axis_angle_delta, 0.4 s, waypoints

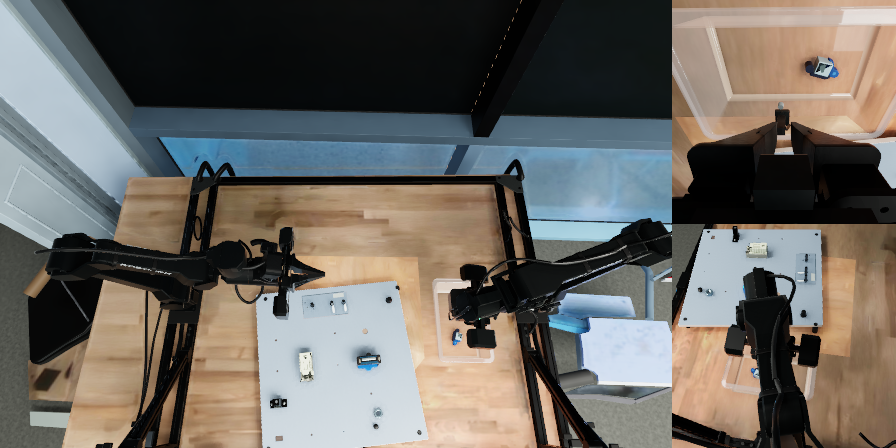R 202 50 100, 29 0 -96, 1 100 0, 11. Camera 489 262 1089, 2 -41 -91, -100 -2 -1

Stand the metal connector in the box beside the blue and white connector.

position: -0.7 -0.3 0.0; rotation: -0.07 0.19 0.98 0.3; gripper: 0.0
